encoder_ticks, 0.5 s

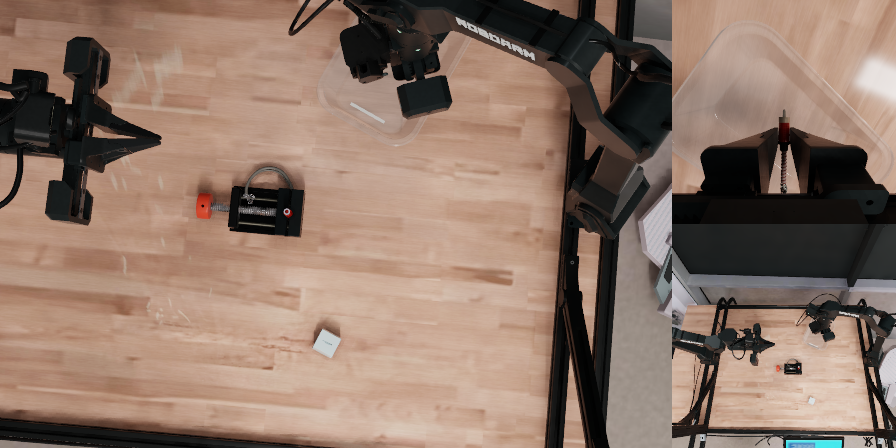R joints -30 106 75 -62 3 -49, 270 -169 67, -6 -2 -100, -32 95 0, 11. Camera 336 136 1054, 1 -7 -100, -100 -10 0
1703,3249,2899,1341,2080,1493,11

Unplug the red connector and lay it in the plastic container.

1707,3287,2860,1407,2094,1498,0
